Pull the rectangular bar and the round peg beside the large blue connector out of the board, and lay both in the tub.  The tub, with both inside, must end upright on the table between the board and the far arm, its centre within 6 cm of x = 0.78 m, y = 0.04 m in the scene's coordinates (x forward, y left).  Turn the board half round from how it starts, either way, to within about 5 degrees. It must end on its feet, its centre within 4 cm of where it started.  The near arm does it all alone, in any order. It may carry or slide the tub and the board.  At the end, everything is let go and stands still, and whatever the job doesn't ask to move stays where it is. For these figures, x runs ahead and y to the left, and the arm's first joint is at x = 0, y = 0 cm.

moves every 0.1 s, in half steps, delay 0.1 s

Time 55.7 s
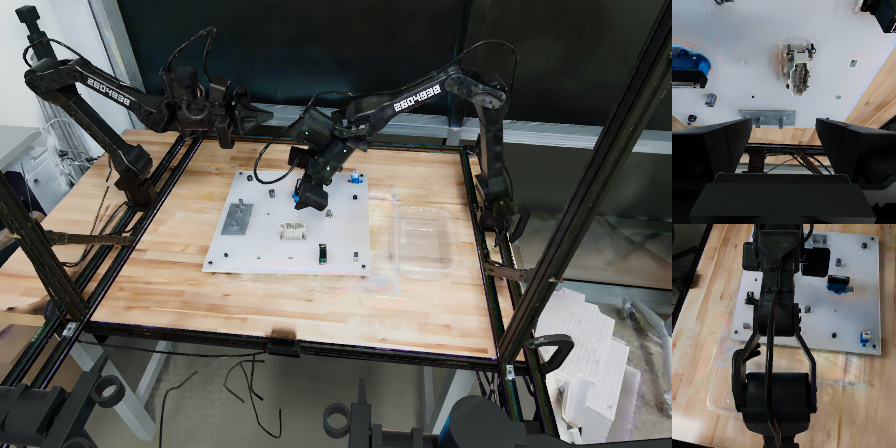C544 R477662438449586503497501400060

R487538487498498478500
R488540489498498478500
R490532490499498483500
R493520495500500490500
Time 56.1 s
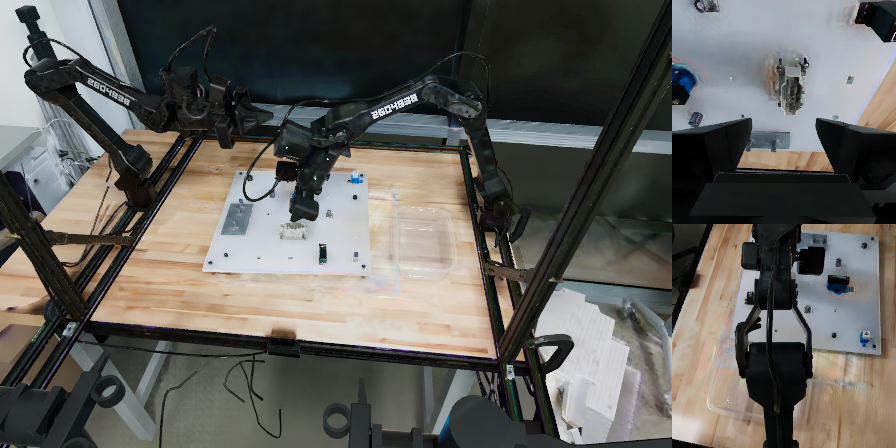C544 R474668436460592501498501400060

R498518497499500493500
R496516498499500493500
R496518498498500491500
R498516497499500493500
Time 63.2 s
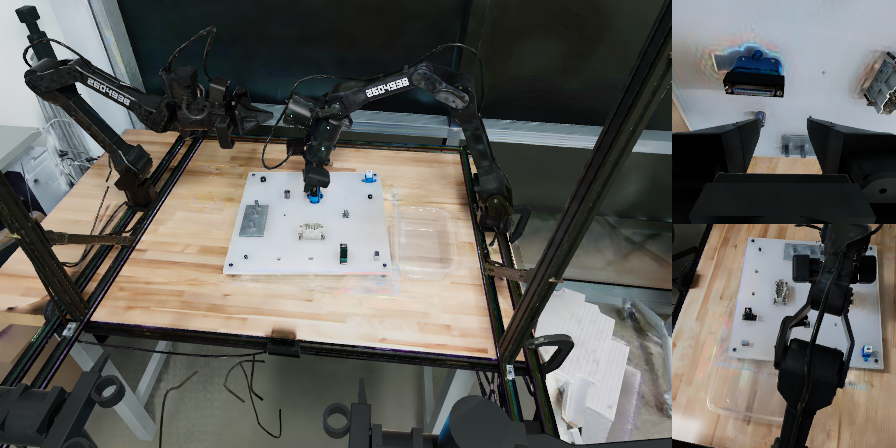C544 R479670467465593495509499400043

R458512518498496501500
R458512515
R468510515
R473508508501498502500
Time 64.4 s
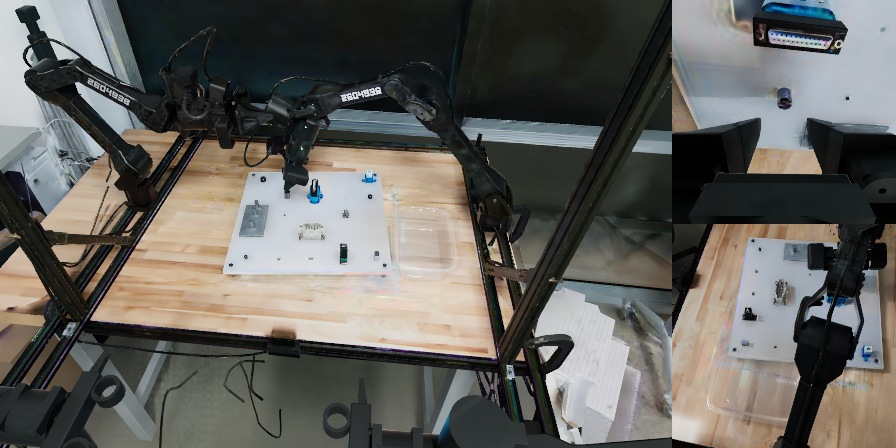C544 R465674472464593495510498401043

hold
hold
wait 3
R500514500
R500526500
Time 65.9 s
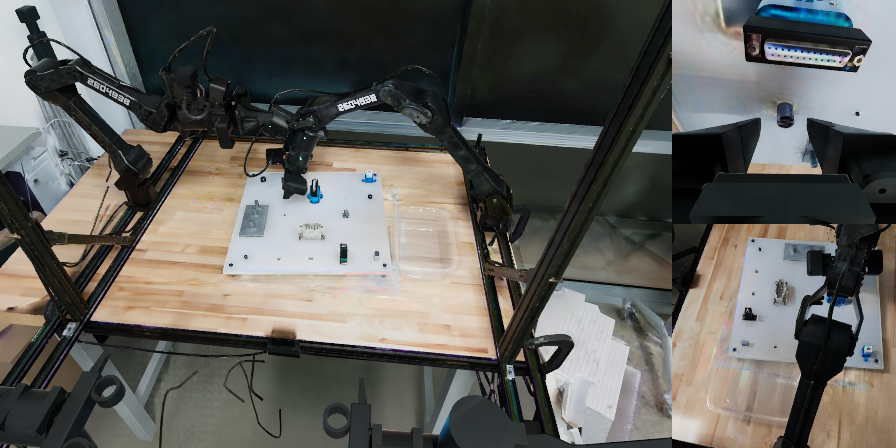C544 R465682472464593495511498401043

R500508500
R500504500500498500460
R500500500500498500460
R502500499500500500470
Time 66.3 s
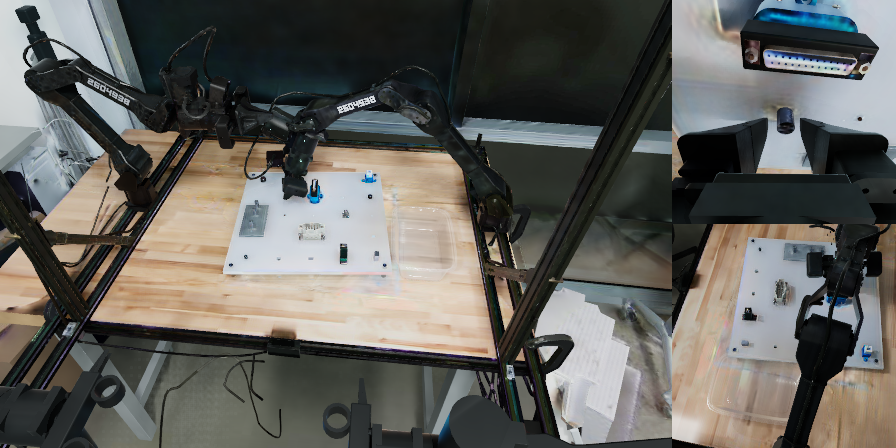C544 R465683471464593494511498401023

R500500500498500501484
R500502500500500500484
R500500500500500500484
hold
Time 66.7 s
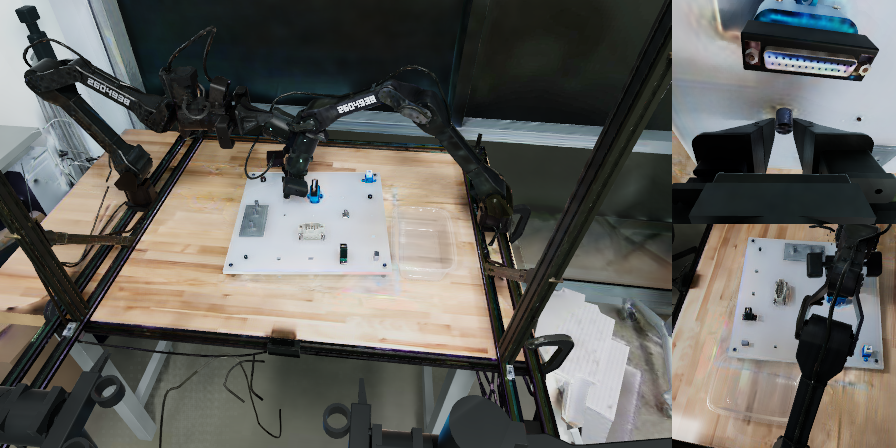C544 R465683472464593494511498401016

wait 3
R500488500
R502478499
R500466500
R500464500
R499460498
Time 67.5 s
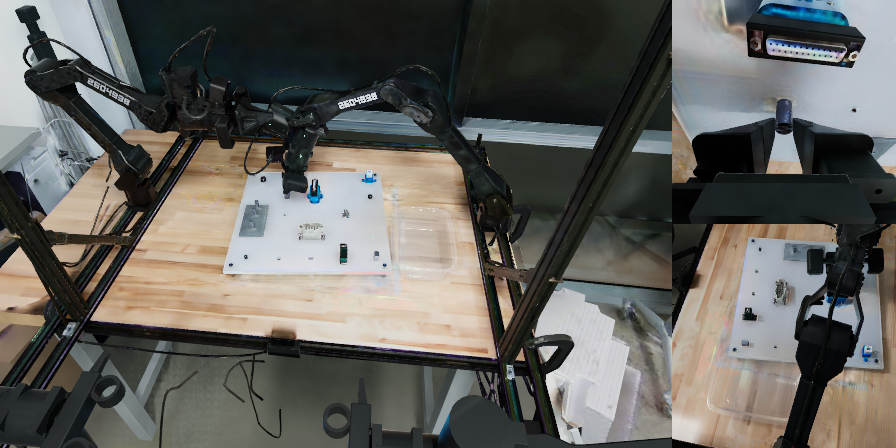C544 R465678472464593494511498401016

R499458498
R499472498
R499488498
hold
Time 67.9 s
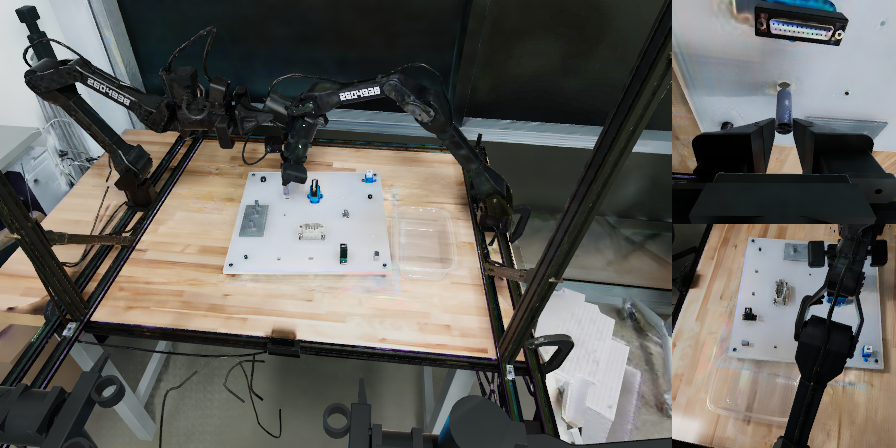C544 R465673472464593494511498401016

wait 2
R521472494501502494490
R542446485500502490490
R557448478500502487490
R565470476502504486490
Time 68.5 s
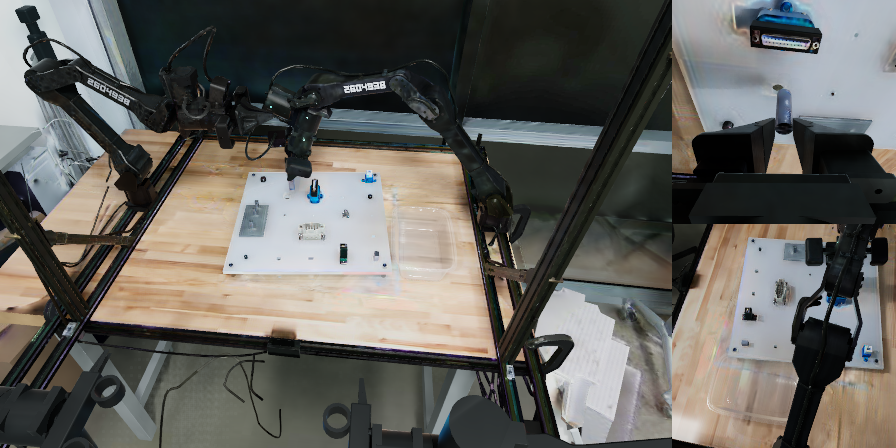C544 R472665469469595494510498401016

R564482477502504486490
R565492476500504484490
R567498475500504484490
R571504474500504484490
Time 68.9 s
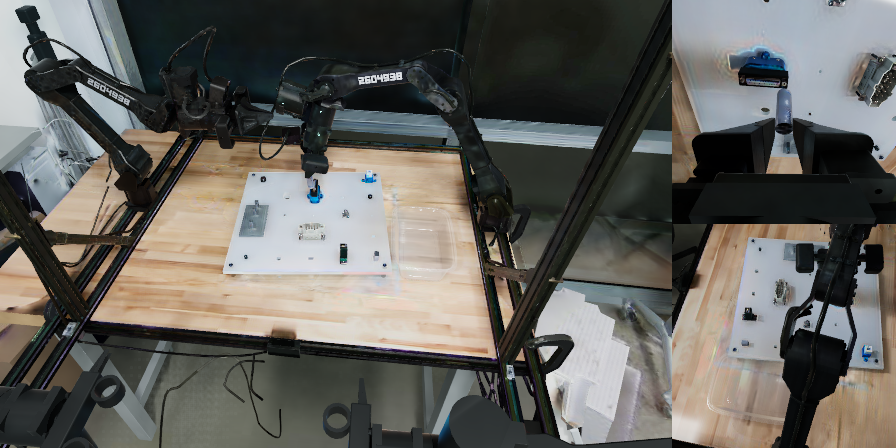C544 R485662464479598496507497400016

R547502483500502490490
R546502481500502490490
R557500478500504487490
R570502472500504484490
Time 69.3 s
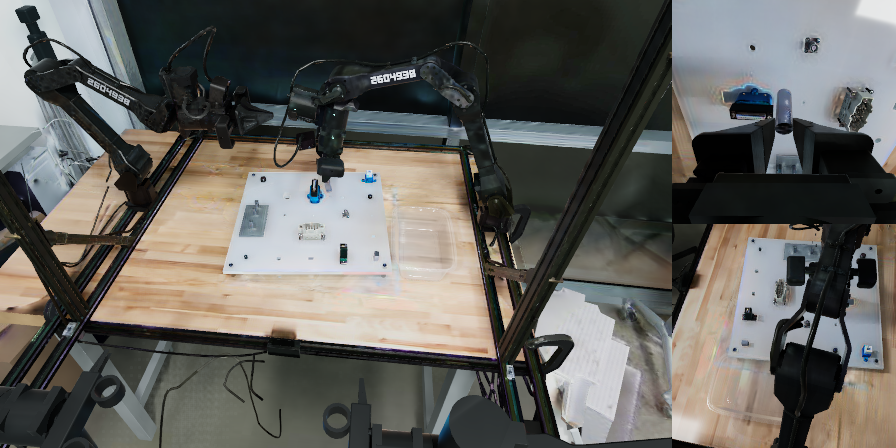C544 R494662461486599496506497400016

R546502484501502489490
R546502484501502489490
R559500478500502487490
R571502474500504484490
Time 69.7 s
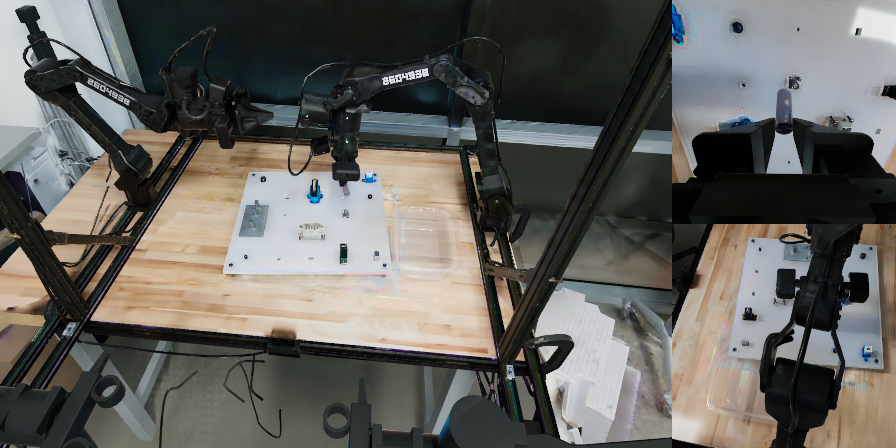C544 R507662456496600497503497400016

R546502484500504490490
R546502484500504490490
R558502479500504487490
R573502473501502482490
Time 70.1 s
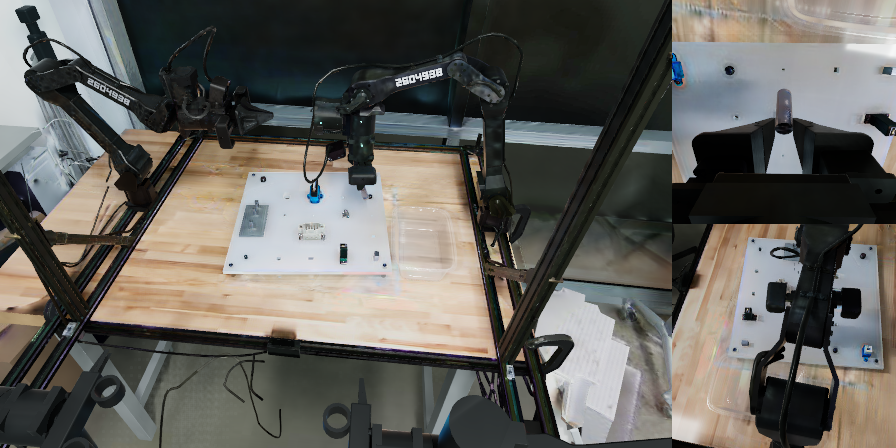C544 R516662453502600497501497400016

R546502484501502489490
R546502484500502490490
R558502479500504487490
R570504472500504484490
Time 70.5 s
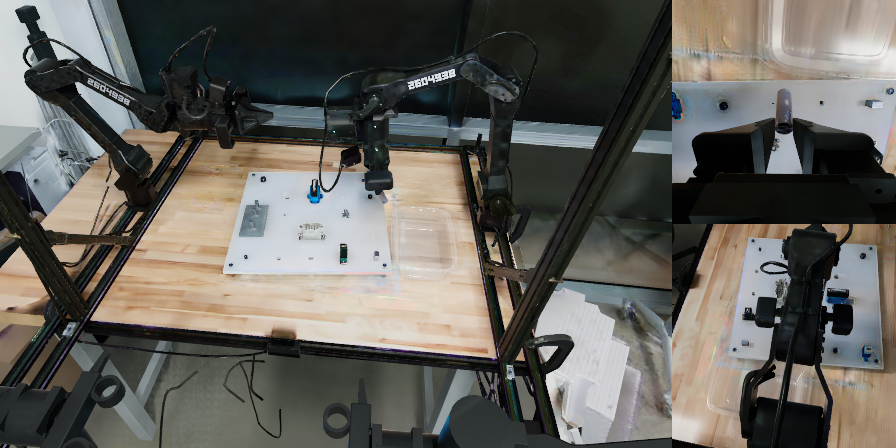C544 R529662448512599497498498400016

R545502482501502489490
R546508484501502489490
R558512479500504487490
R564516474500504484490
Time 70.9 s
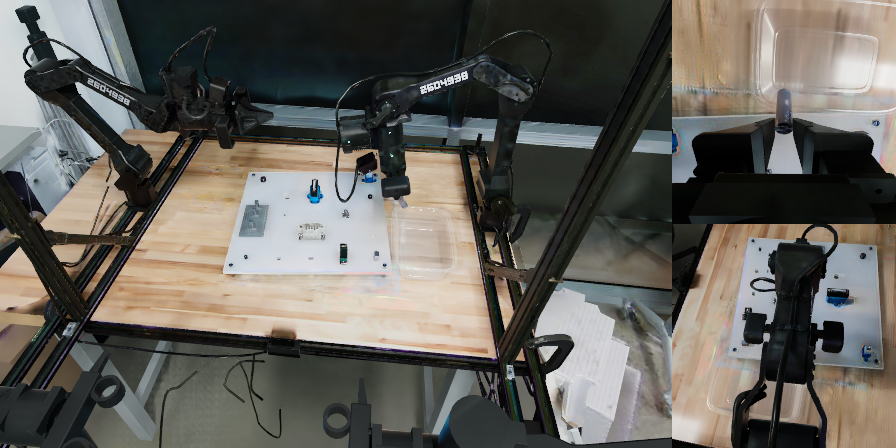C544 R540663444521598498496499400016

R553530480500504484490
R547548483500504484490
R534538488500504490490
R513546494501502494490
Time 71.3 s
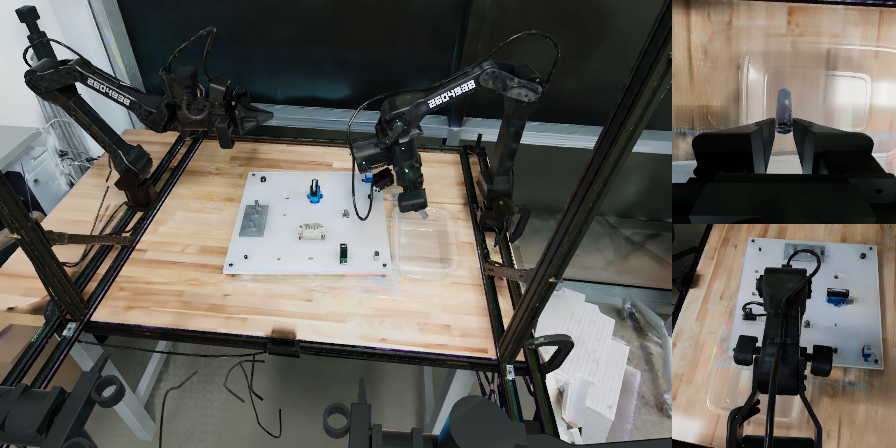C544 R548669441530596498494500400016

R504562499501502494490
R503570500499502493490
R500562500
R502538499
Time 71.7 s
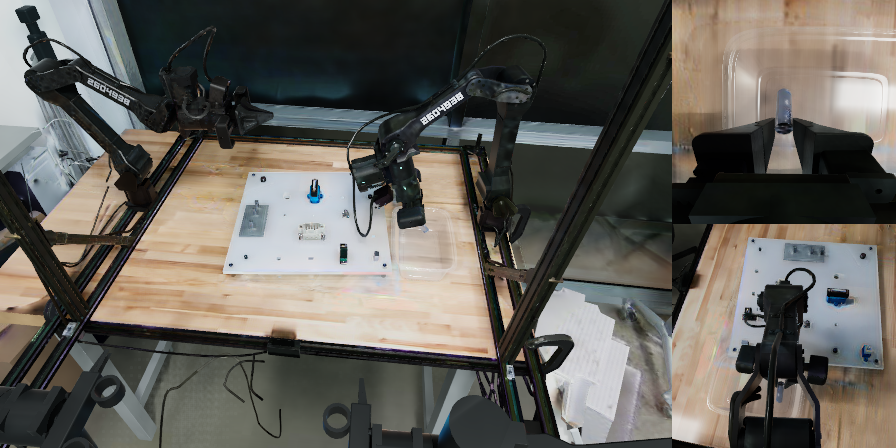C544 R550682440533594497492500400016

R502514499502500499524
R500502500502500499524
R500500500499500498521
hold
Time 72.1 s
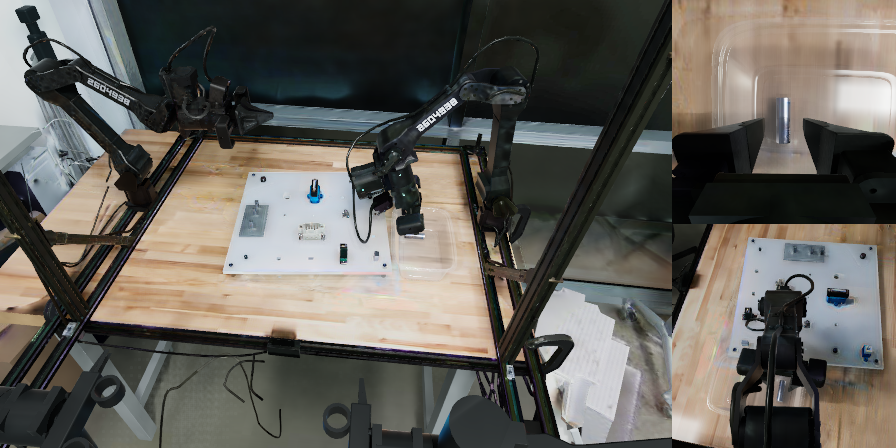C544 R550683440534594497492500400039

hold
hold
hold
R500476500
R500452500
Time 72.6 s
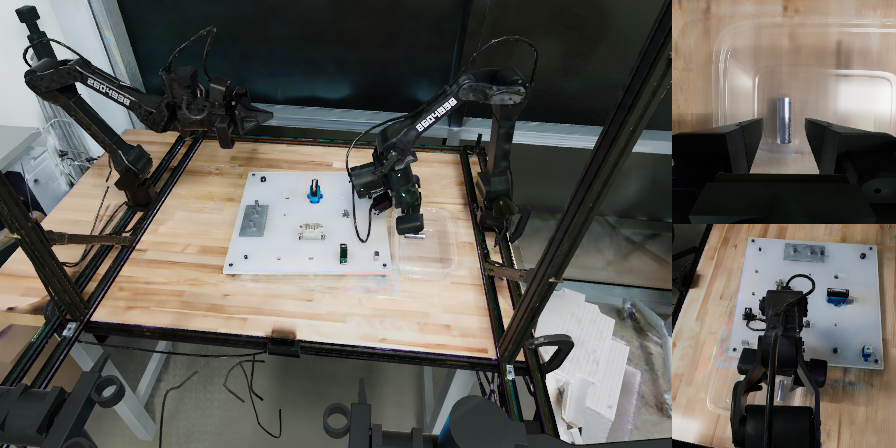C544 R550682440534594497492500400039

R500444500
R503450500
R502472499
R500490500
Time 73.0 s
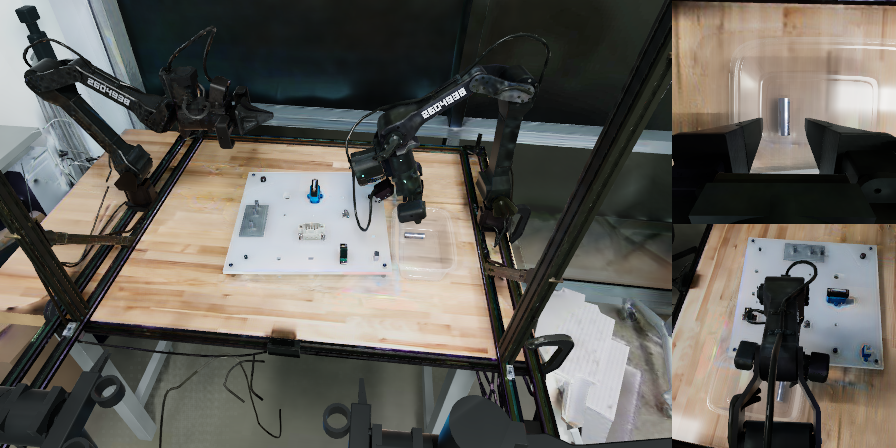C544 R550673440535594497492500400039

hold
hold
hold
hold
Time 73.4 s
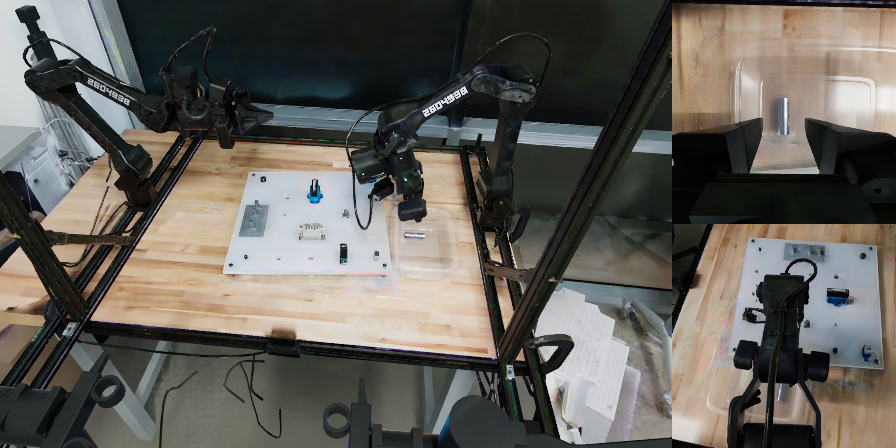C544 R550673440534594497492500400039

R495494497500488503500
R491488492498476504500
R484482487495466507500
R483482485495464507500
R480486485495462507500
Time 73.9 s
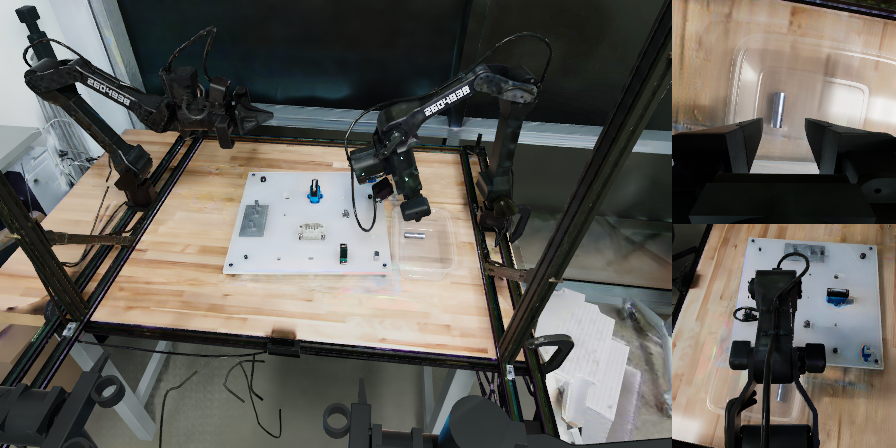C544 R547670438531595500512497401039

R480488485495462507500
R481492482494462505500
R479492481494462505500
R477494480495462507500
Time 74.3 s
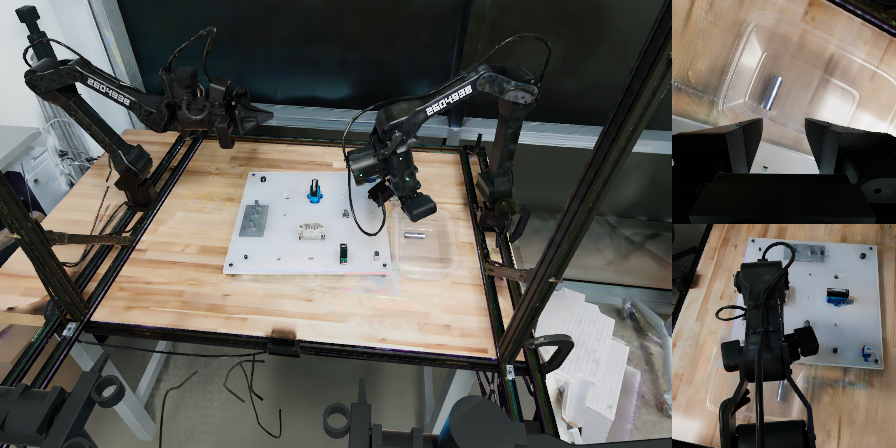C544 R543668434527596503538493408039

R475496482495462507500
R477498480495462507500
R477496480495462507500
R477498480495462507500
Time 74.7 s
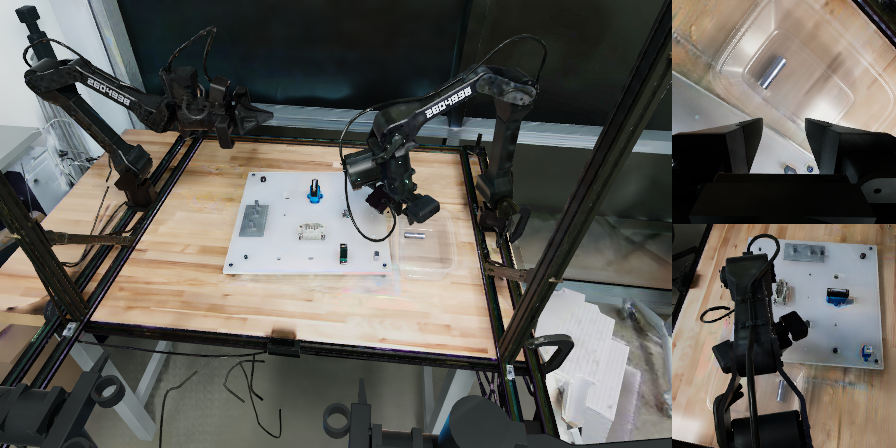C544 R540668431522597506558491419039

R478498479494462505500
R475498479495462507500
R474498480495462507500
R475500479495462507500
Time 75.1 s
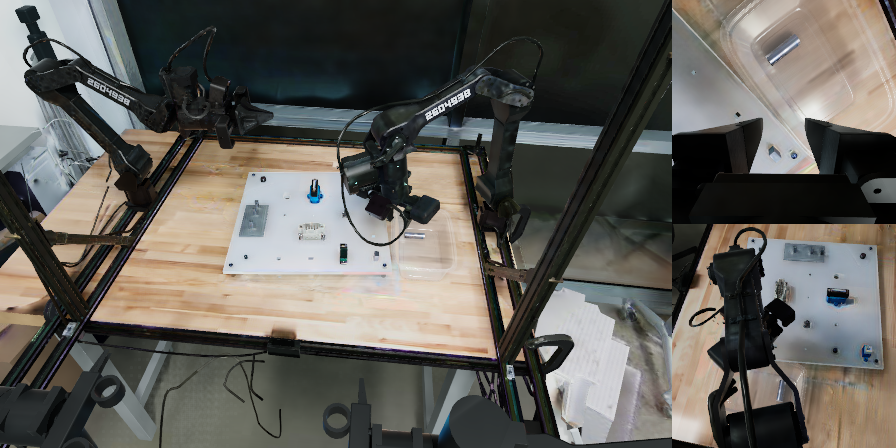C544 R534667426516598506580491441039

R477500480495462507500
R478502479495464507500
R477502480494464505500
R475502479494462505500
